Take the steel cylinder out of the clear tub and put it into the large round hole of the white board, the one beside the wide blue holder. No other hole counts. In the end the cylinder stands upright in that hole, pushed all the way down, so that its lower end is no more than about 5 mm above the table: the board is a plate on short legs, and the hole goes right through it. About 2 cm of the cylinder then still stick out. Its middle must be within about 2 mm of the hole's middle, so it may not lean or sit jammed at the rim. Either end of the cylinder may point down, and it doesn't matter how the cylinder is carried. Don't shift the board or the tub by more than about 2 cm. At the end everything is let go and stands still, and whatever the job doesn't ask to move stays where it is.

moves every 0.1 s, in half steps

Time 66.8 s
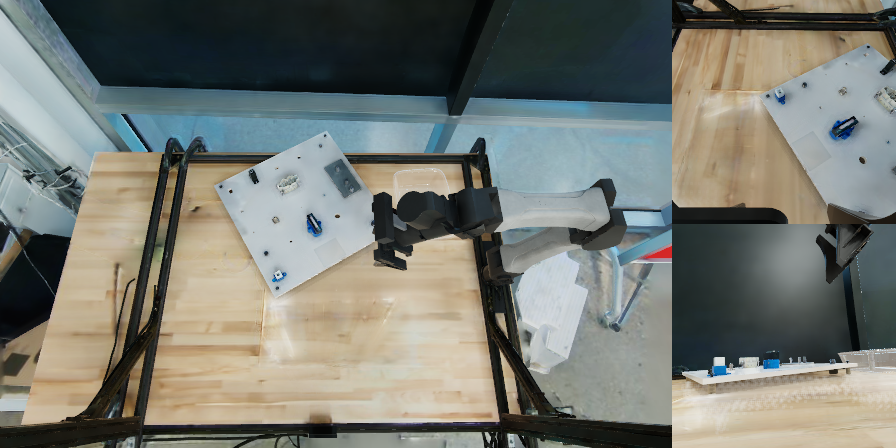C567 R526709326427569500500499600073

R518510519497508495465
R537520541496516491465
R555530558494524484477
R570546564492528477500
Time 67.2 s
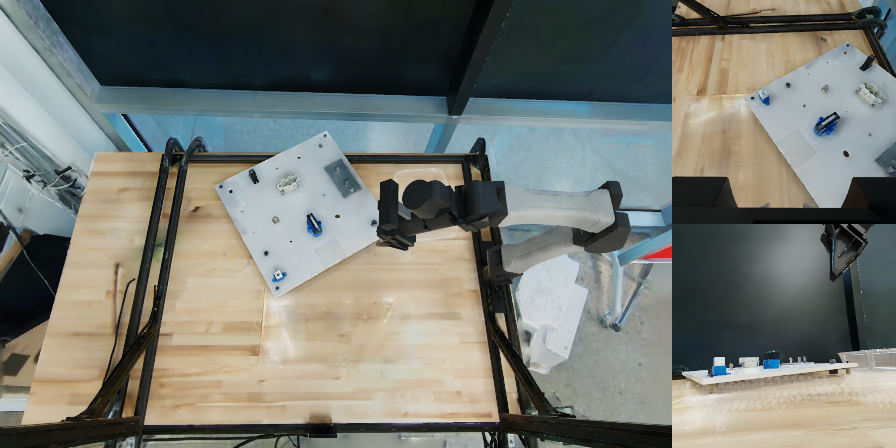C567 R529708334427568507509500600035

R576560557491526471508
R579568554490526468500
R580566550487524470500
R579562547487524472500
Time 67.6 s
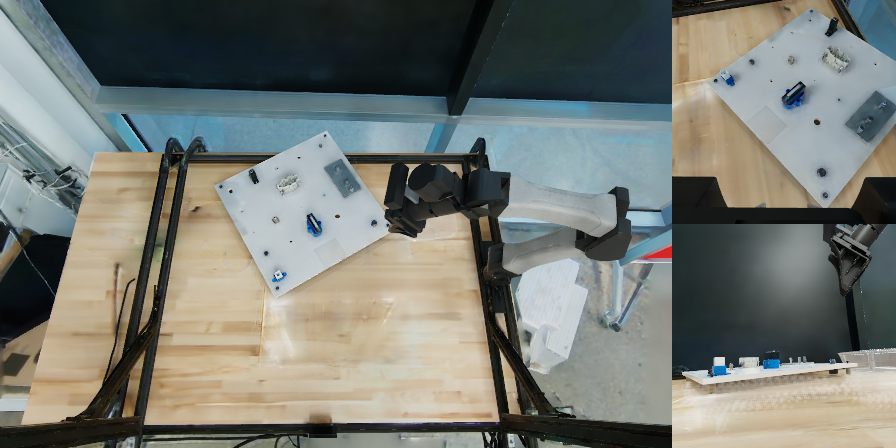C567 R538714345436575516525501597037

R579562547487524472500
R577562545487522472500
R575564545487522472500
R576566543487520472500
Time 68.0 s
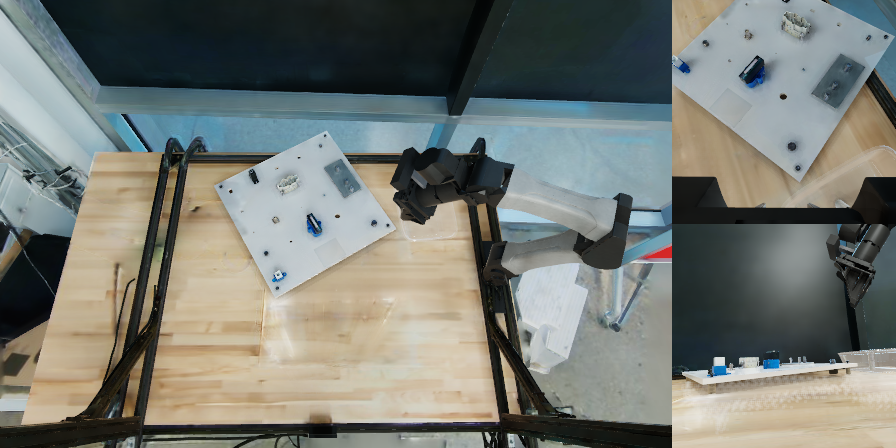C567 R548719355445581522541503591037

R574568542487520472500
R572568540486520474500
R567572536486518474500
R560572530486516474500
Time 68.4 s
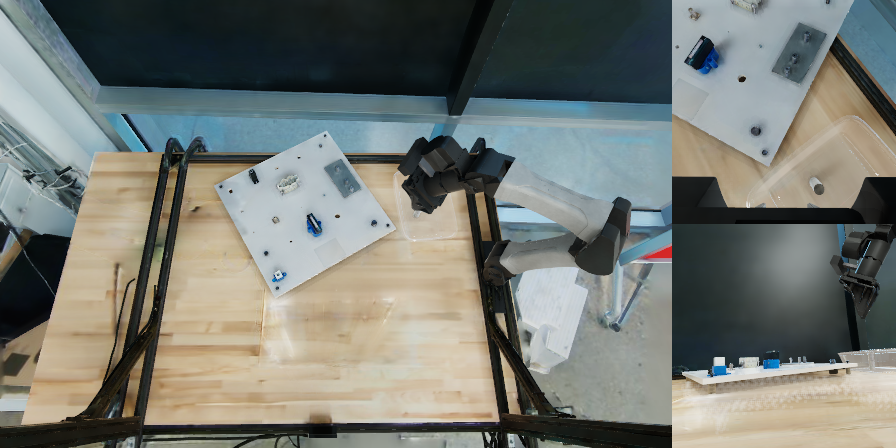C567 R557726364456586526554502584037

R552568522486512476500
R545560518487510480500
R536548512490508483500
R531544508491506485500
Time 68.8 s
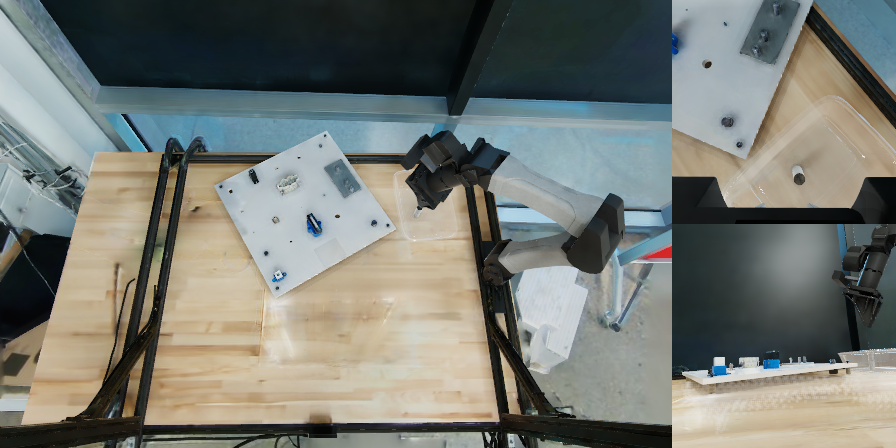C567 R562731368464590526560502580037

R526540505493504488500
R526542505493504488500
R521540506493504488500
R519538505494504490500
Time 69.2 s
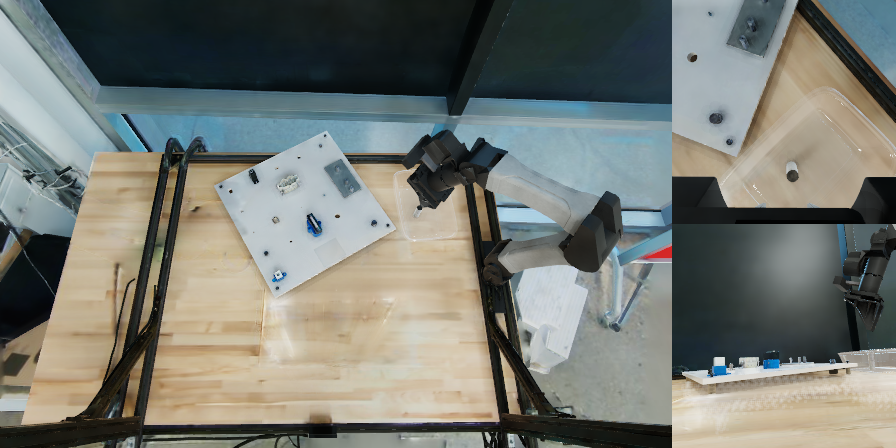C567 R565734370467591525562502578037

R519536507494504490500
R521536506494504490500
R516530502494502490500
R513528499496500491500
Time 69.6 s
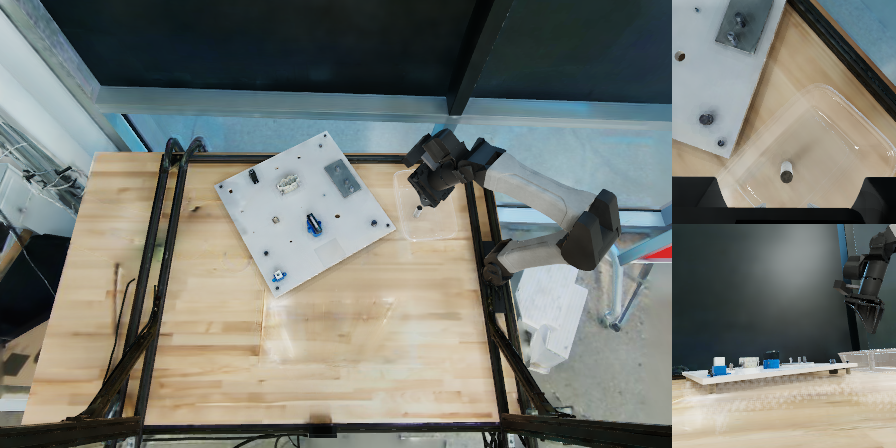C567 R566736371468592525564502577037

R511526497496500493500
R511524497496500493500
R512524495496500493500
R512524495496500493500
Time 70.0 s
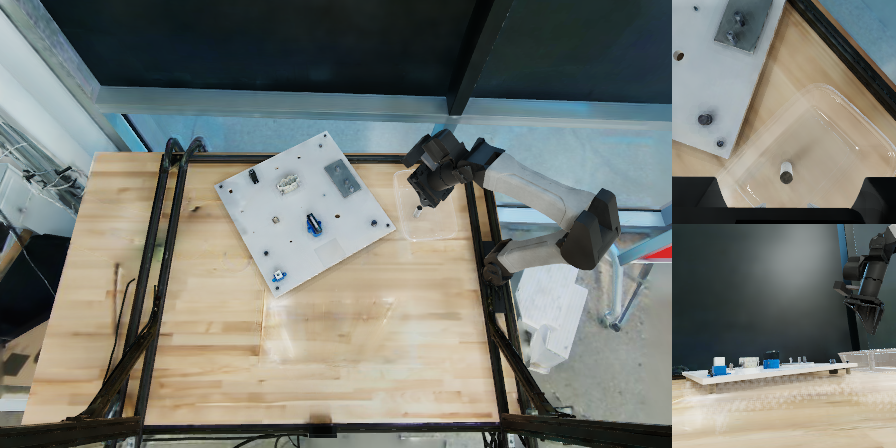C567 R566737371469592524564501577037

R512520495496500493500
R507512498
R504504501
hold
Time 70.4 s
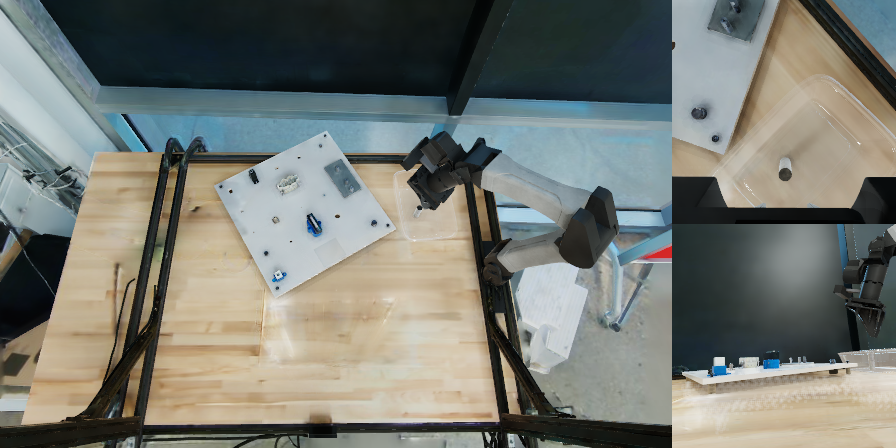C567 R567739370471593523564501577037

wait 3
R495524503494500492500
R490544506489500487500
R488550507487500486500
R486542507490500489500
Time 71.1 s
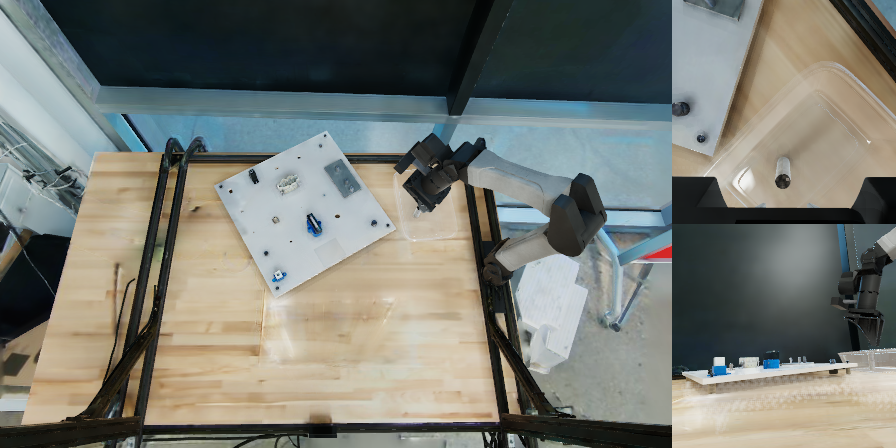C567 R567746371479597516564501576037

R483528508496500493500
R483522510497500495500
R483518508497500497500
R481510509499500498500
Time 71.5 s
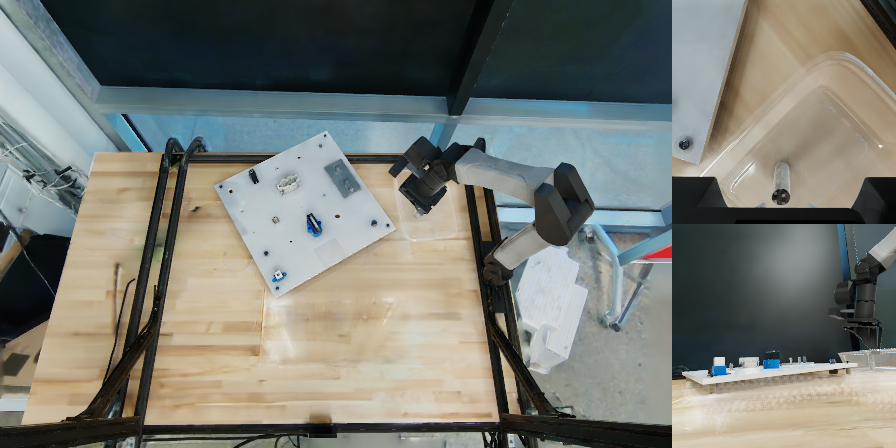C567 R568752371485598512565501576037

R481504509
R479502509502500501500
R477500510501500502500
R477504510500500500500
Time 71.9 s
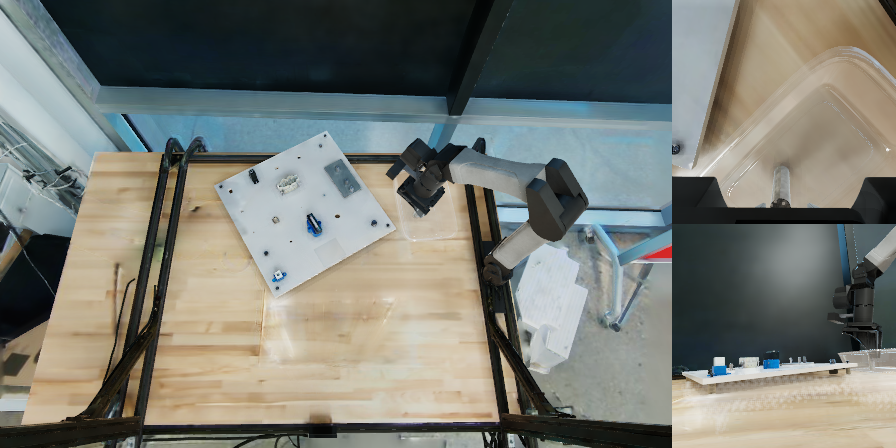C567 R568754371488599509564501577037

R479500511
R479494511
R479486511505500505500
R479486511505500505500
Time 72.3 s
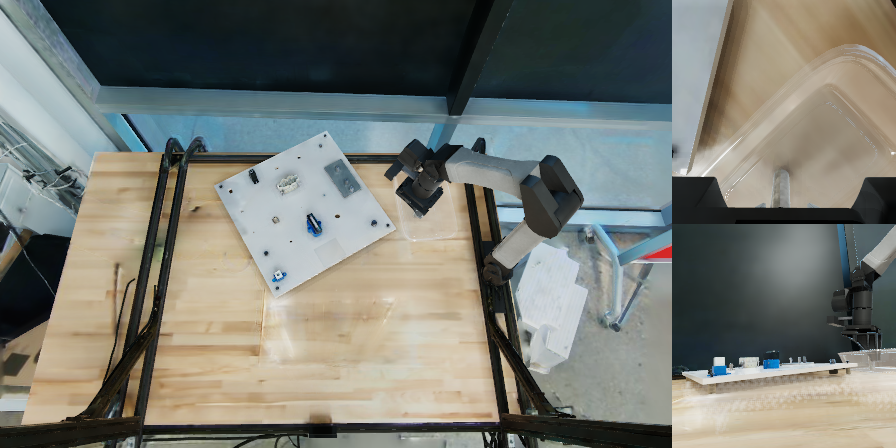C567 R567756371489599508564501577037

R479486511505500505500
R481488508503500505500
R491494502
hold
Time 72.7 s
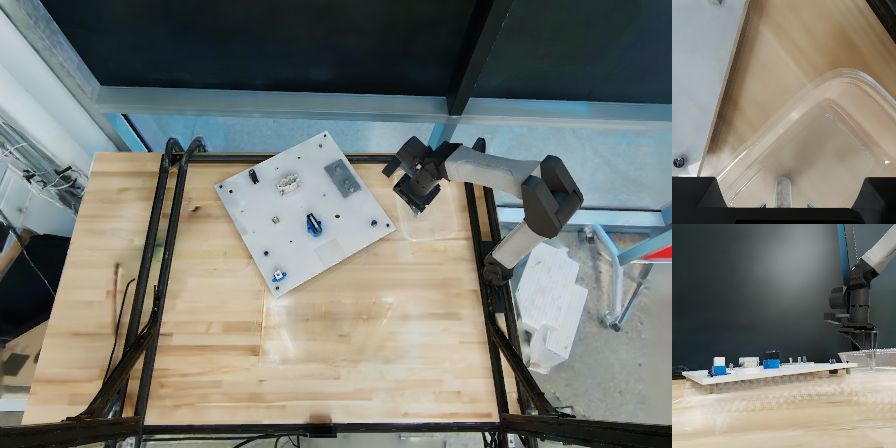C567 R565754373487599510564500577037

hold
hold
R501502498500500500464
R501502498500500500464
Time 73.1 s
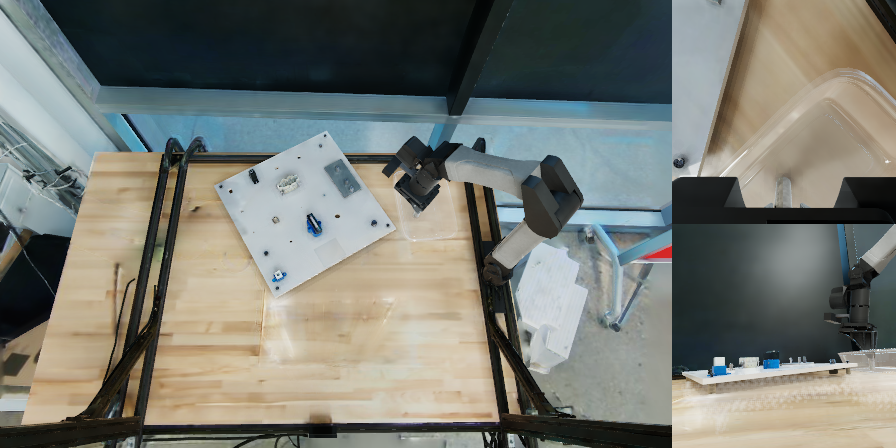C567 R565754373487599510564500577019

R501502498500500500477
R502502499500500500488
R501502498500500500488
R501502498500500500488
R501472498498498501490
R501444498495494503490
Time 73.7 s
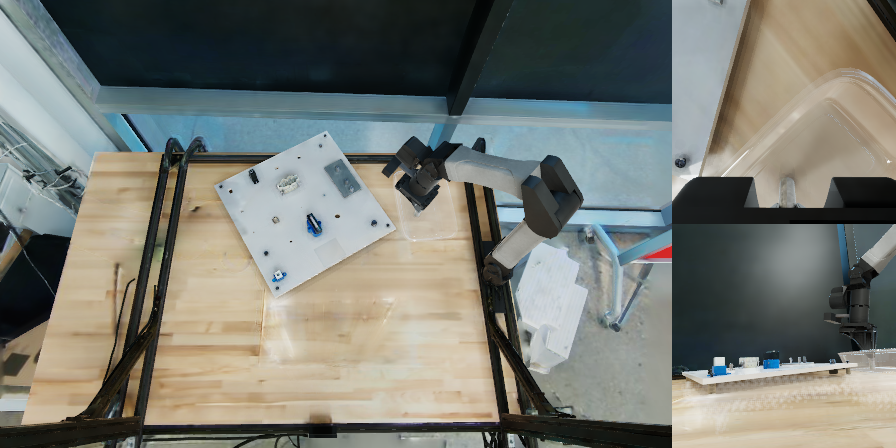C567 R565753372487599510564501577014

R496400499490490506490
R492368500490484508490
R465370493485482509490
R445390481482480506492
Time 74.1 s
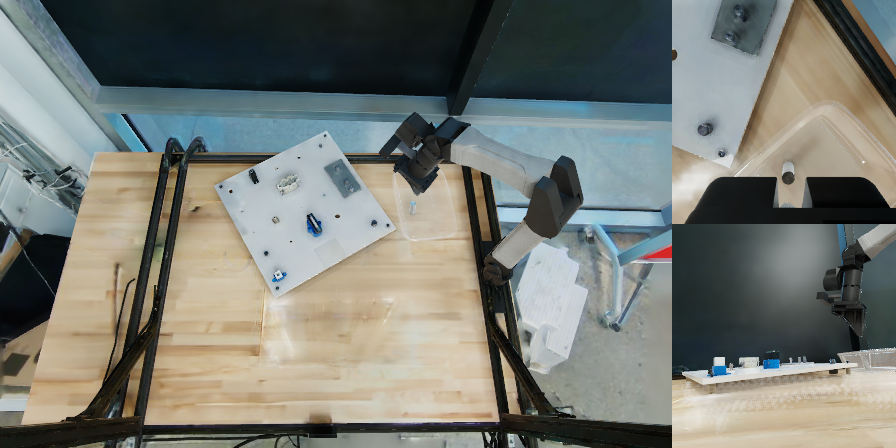C567 R558734376480597509560505580000

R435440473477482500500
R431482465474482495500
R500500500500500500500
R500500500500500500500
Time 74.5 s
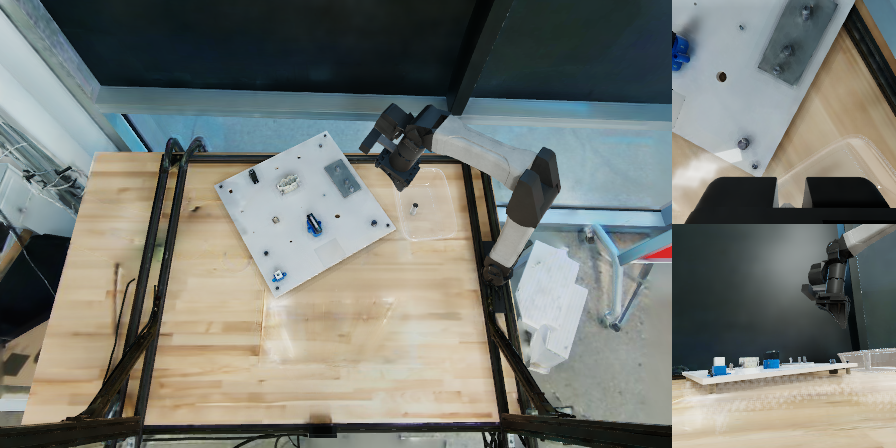C567 R548730375478598502553510584000

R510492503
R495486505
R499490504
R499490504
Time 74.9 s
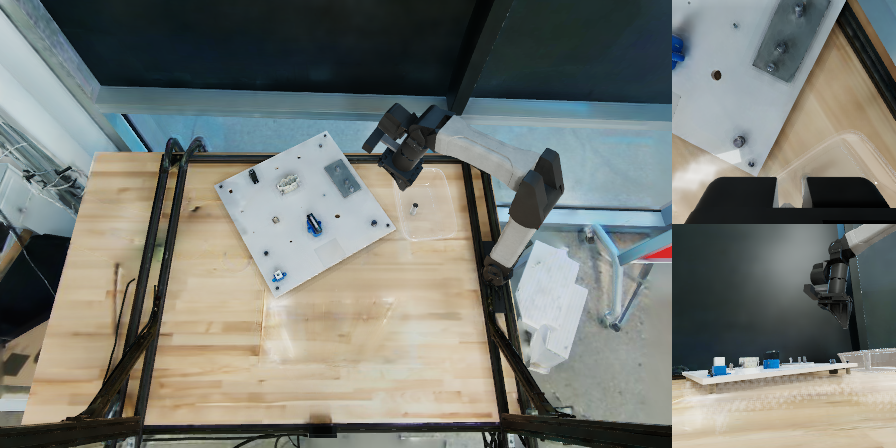C567 R548730375478597503554509584000

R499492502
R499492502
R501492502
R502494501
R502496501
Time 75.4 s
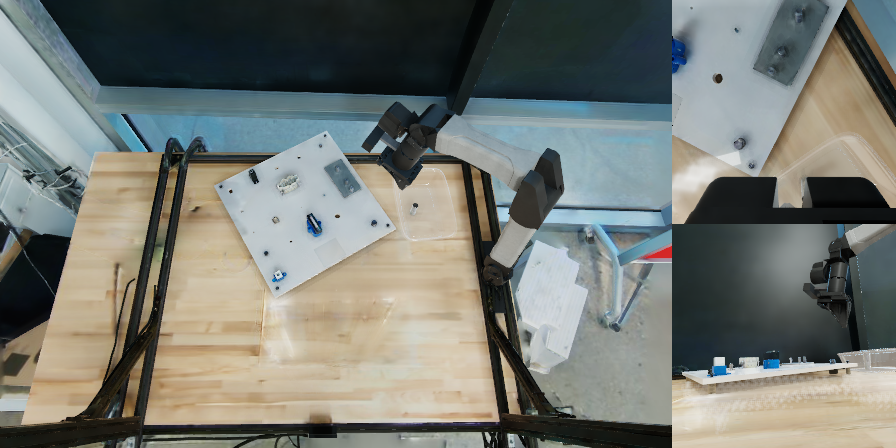C567 R548729376477597504554509584000

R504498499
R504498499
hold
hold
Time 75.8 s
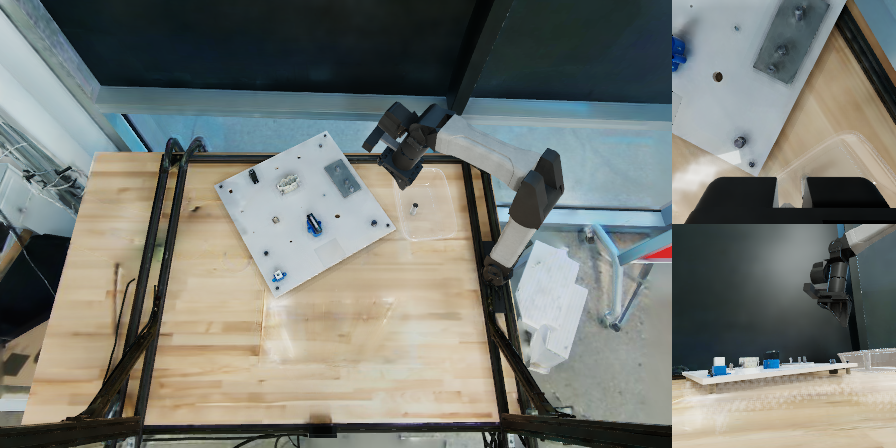C567 R548729376478597504554509584000

hold
hold
R524514496509506504537
R546526491514510508537
R561534489518514509531
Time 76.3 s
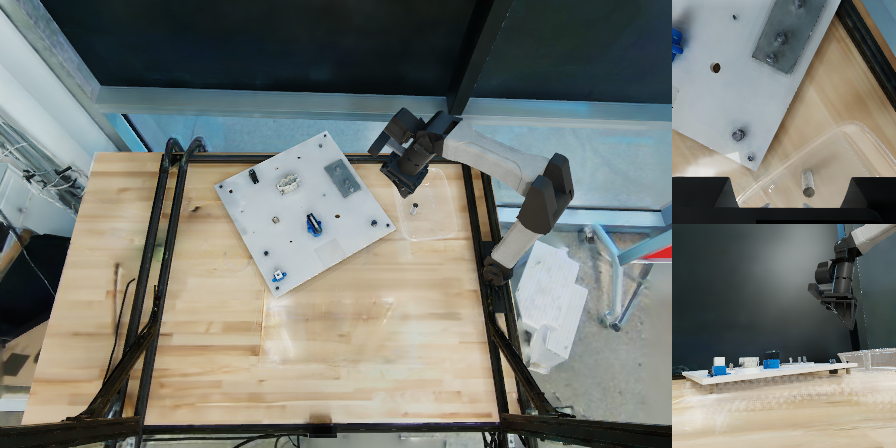C567 R553732372477597505555509583034

R541522502516512508509
R521518514520512511500
R514522516518510511500
R522526510516510508500
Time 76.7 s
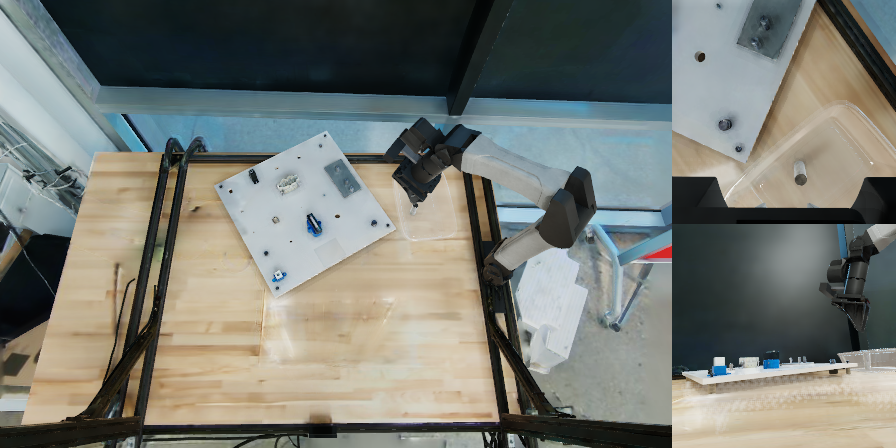C567 R559734371473595513558505581036

R523520508513510507500
R518516511513510507500
R514516510511508505500
R514518508509508504500
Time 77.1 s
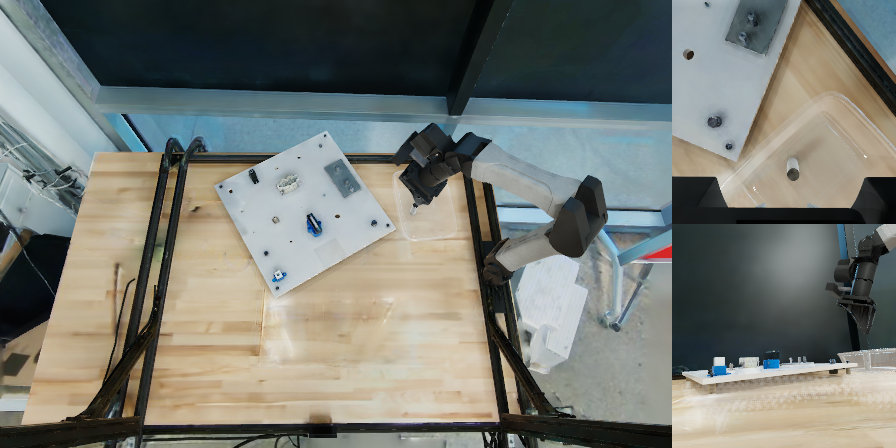C567 R562736372471594518560503580036

R515518506509508504500
R517518505509508504500
R513514505507506504500
R507512506506506502500
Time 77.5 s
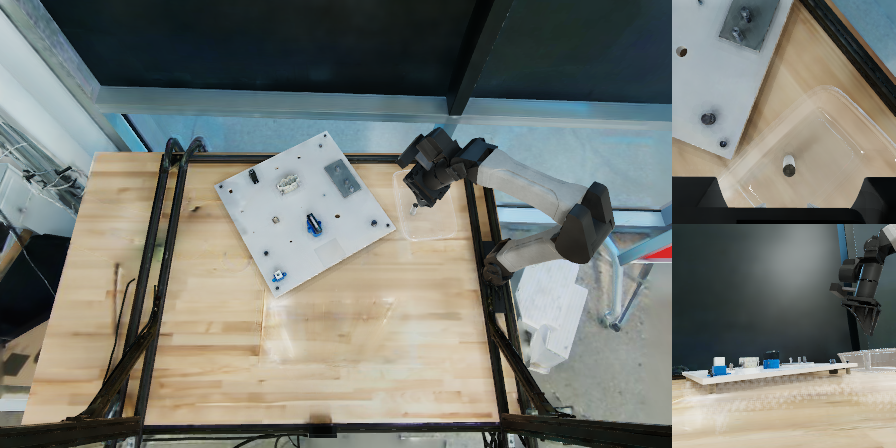C567 R564737371470593521562502579036

R504510509504504501500
R502512507
R503512503
R503512503
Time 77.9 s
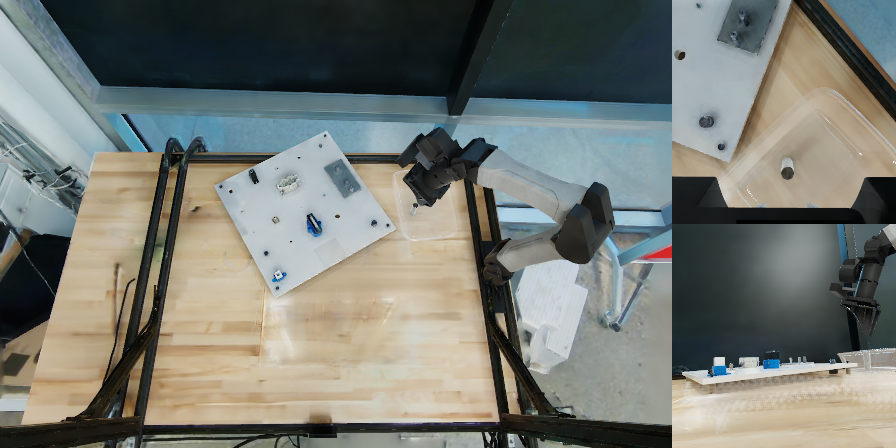C567 R564737372470593522562501578036

R505510503
R503504503
hold
hold
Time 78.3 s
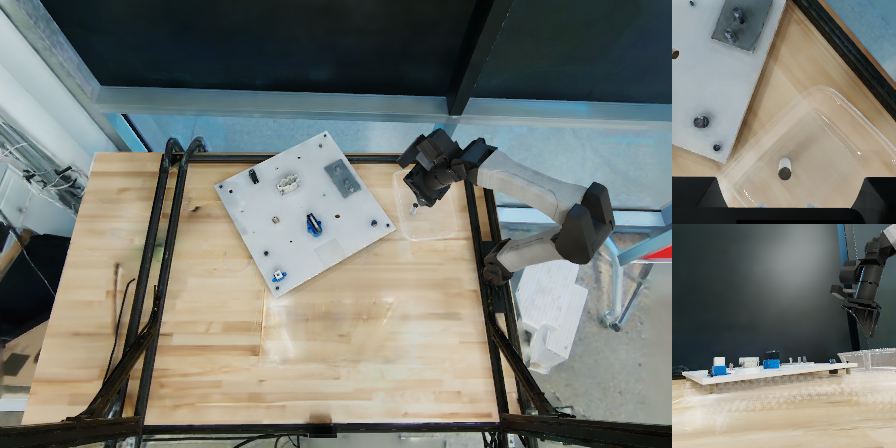C567 R564738372470593523563501578036

hold
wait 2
R496528501492500492500
R491550502488500484500
R489560503486500482500
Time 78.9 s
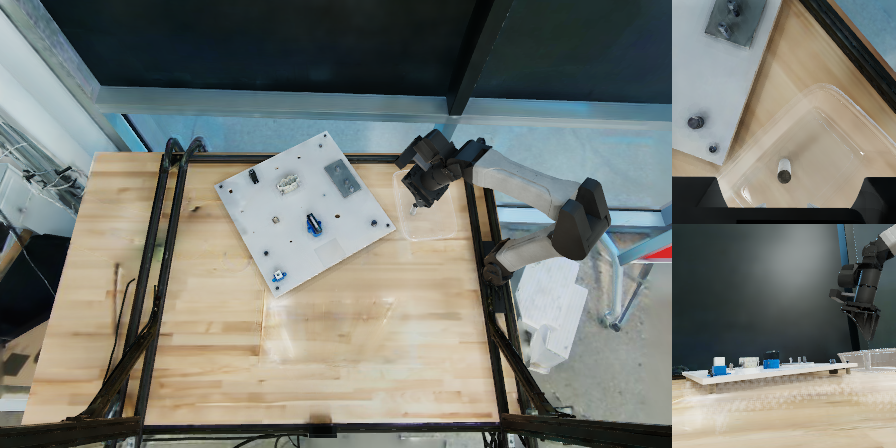C567 R564742373474594520564501577036

R490556506486500482500
R488542505491500487500
R486536505492498490500
R484528506494498492500
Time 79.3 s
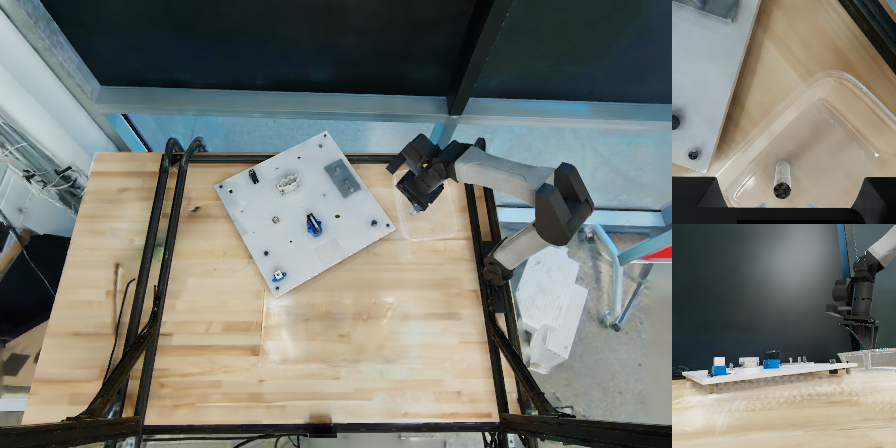C567 R565750373482597514564501576036

R483522508495498495500
R483514508
R481512509499498498500
R481510509499498498500
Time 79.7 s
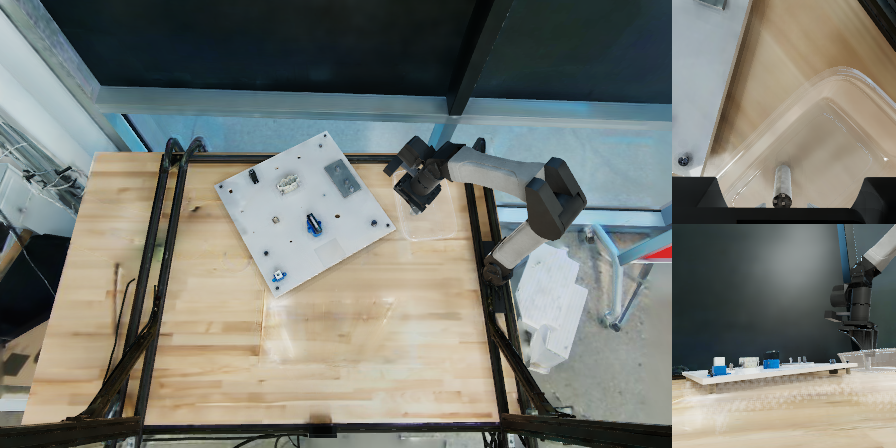C567 R565753373485598511565501576036

R481514509497498495500
R481512508
R483504508
R483500508
